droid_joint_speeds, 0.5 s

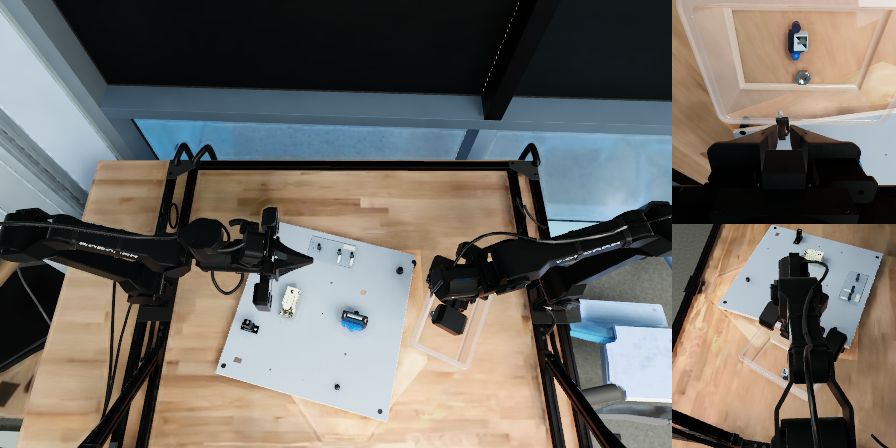R joints 11 73 49 -51 11 32, 251 17 103, 28 -13 -95, 39 92 -1, 11. Camera 470 309 1046, 2 -43 -90, -100 -2 -1

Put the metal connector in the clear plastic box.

[-0.06, -0.07, -0.40, 0.34, -0.03, -0.04, 1.00]
